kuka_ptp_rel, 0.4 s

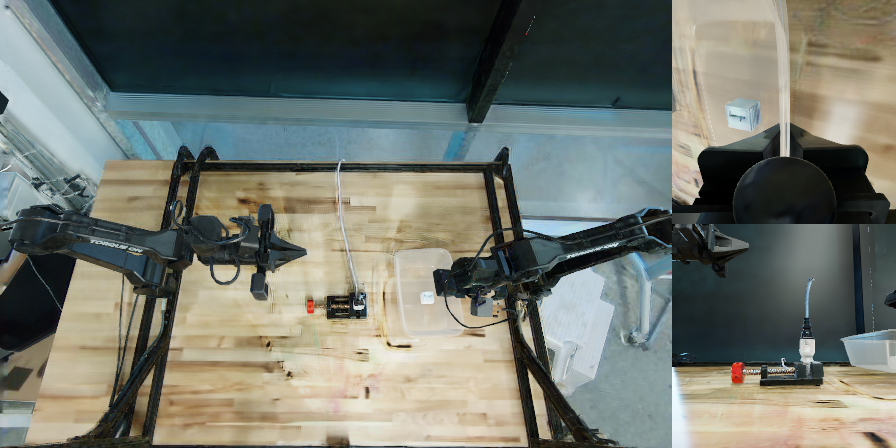R joints 9 51 26 -43 2 -85, 189 23 61, 37 3 -93, -93 -7 -37, 3. Camera 472 302 1043, 0 -42 -91, -100 -1 0

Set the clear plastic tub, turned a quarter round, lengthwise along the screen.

PTP_REL {A1 2.93, A2 2.18, A3 0.55, A4 1.55, A5 -5.04, A6 -12.39}
GRIP(0.0)
